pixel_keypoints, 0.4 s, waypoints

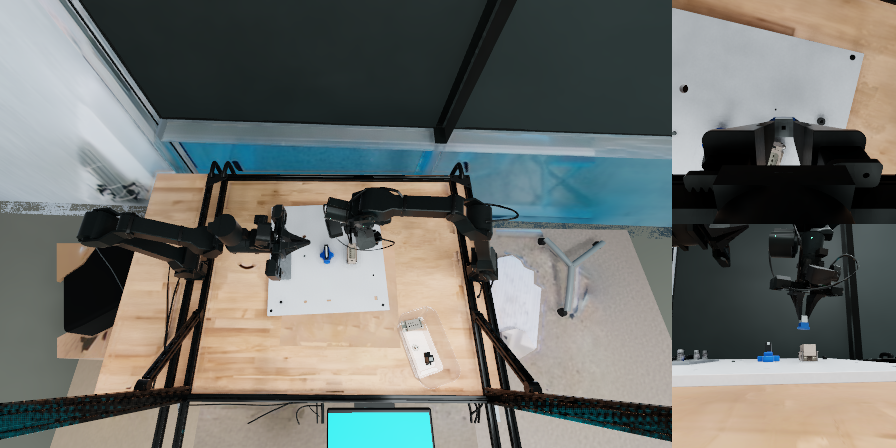R 57 -4 990, -10 10 99, 96 -25 12, 16. Camera 1044, 0 -42 -91

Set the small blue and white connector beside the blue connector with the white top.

R506549449496554453501549453
